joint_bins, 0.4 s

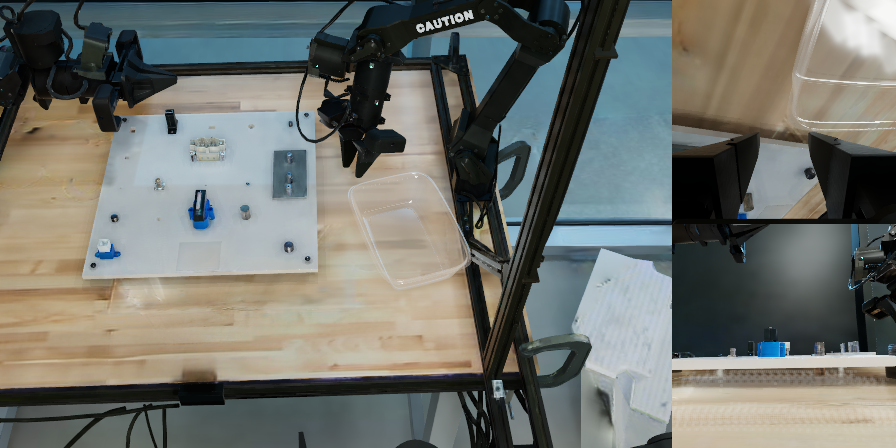R joints -18 72 45 -58 -25 -42, 215 8 92, 19 39 -90, -46 85 26, 37. Camera 274 914 1015, -2 -64 -76, -100 3 0

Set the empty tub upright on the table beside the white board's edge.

123 130 130 114 132 132 122
